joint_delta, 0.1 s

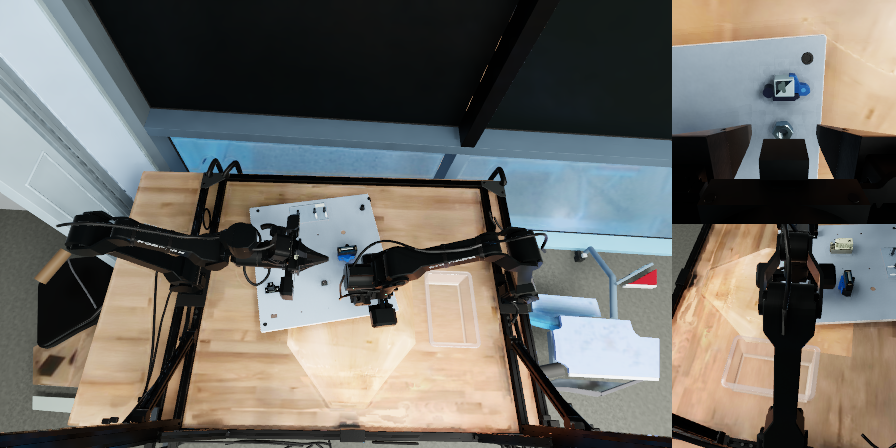R joints 5 116 89 -56 0 -3, 404 38 69, 11 2 -99, -15 99 0, 57. Camera 525 308 1057, -2 -44 -90, -100 -3 3

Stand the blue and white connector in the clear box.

R502479475498504501501
